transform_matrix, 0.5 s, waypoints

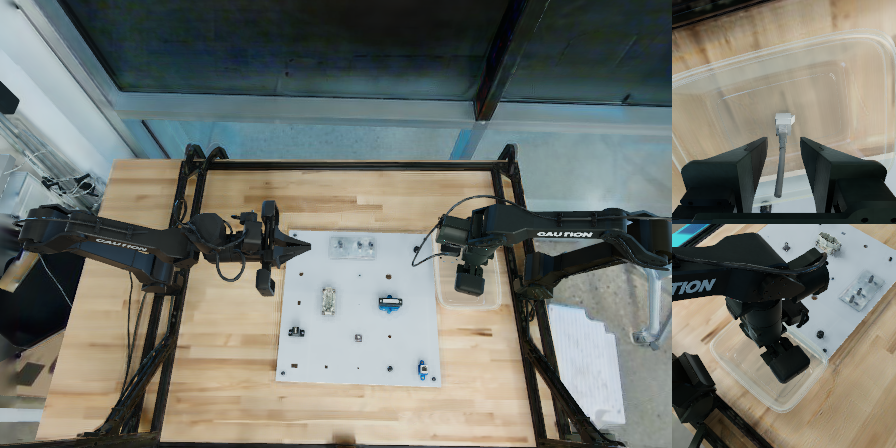R 163 -40 68, 0 1 -100, 24 97 1, 32. Camera 469 298 1038, 2 -42 -91, -100 -2 -1
matrix: -0.970 0.244 -0.004 0.163 0.244 0.970 0.009 -0.040 0.006 0.007 -1.000 0.068; gripper: 0.032

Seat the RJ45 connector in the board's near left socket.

matrix: -0.970 0.242 -0.003 0.163 0.242 0.970 0.012 -0.040 0.006 0.011 -1.000 0.056
